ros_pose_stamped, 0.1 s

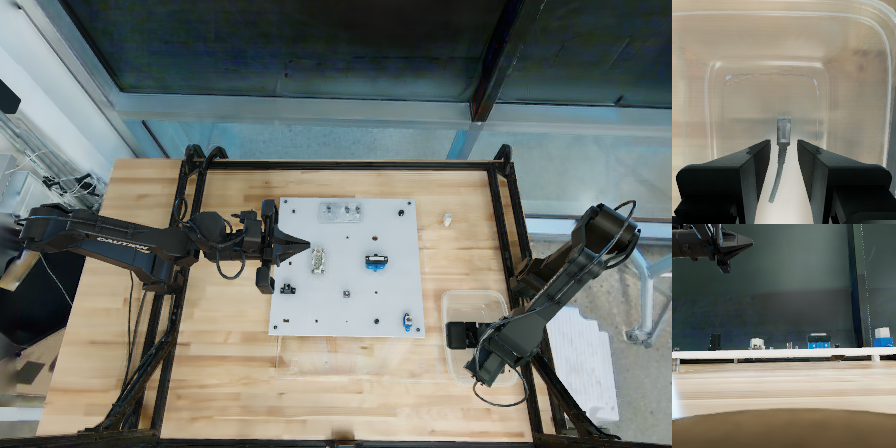R 133 122 18, 0 -21 -98, -100 -2 0, 23. Camera 474 304 1031, 1 -43 -91, -100 -1 0
pose: {position: {x: 0.1335, y: 0.1217, z: 0.0180}, orientation: {x: 0.709, y: -0.697, z: 0.075, w: 0.074}}
gripper: {position: 0.0235}

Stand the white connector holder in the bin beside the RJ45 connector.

pose: {position: {x: 0.1357, y: 0.1198, z: 0.0348}, orientation: {x: 0.709, y: -0.700, z: 0.062, w: 0.060}}
gripper: {position: 0.0237}
